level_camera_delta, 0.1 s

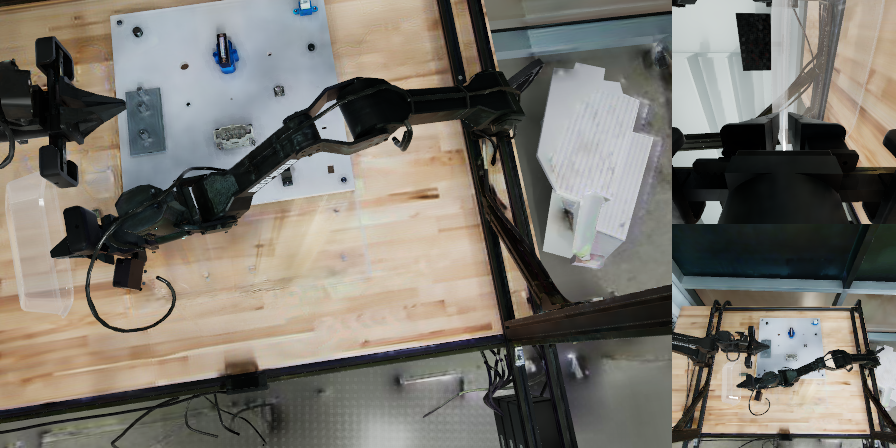R -399 848 147, -96 11 -26, 11 99 3, 8. Camera 983, 0 98 22, 100 0 0

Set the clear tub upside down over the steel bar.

R508513502502500493497
